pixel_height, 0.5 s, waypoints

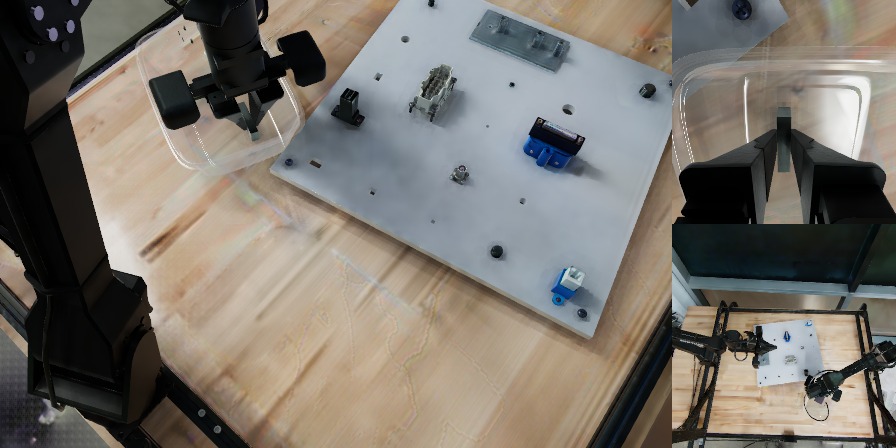R -103 528 411, -1 100 1, -91 0 -41, 10. Camera 551, 1 89 46, 100 -1 0

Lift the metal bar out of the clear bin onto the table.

R251117096499500500490
